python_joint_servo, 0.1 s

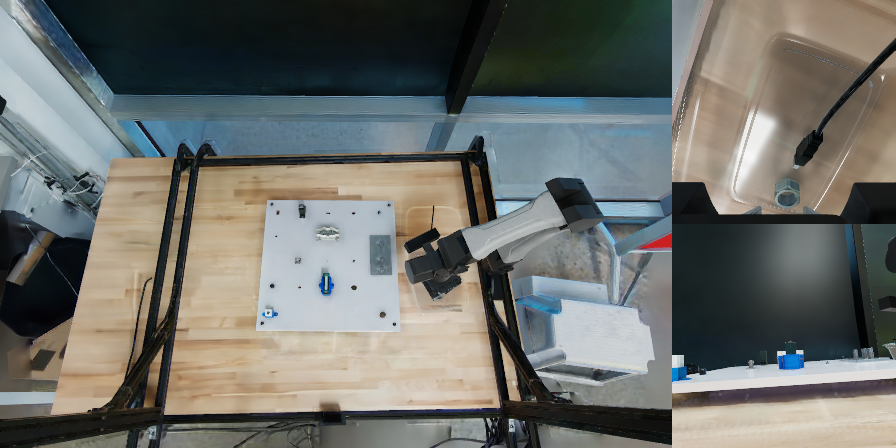R joints 15 76 41 -55 0 79, 164 88 37, 0 0 -100, -90 -44 1, 36. Camera 439 317 1078, 0 -39 -92, -100 2 -1
arm.servo_j([0.261, 1.322, 0.714, -0.968, 0.005, 1.376])
arm.gripper.move(0.036)

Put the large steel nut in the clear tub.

arm.servo_j([0.263, 1.319, 0.721, -0.969, 0.004, 1.378])
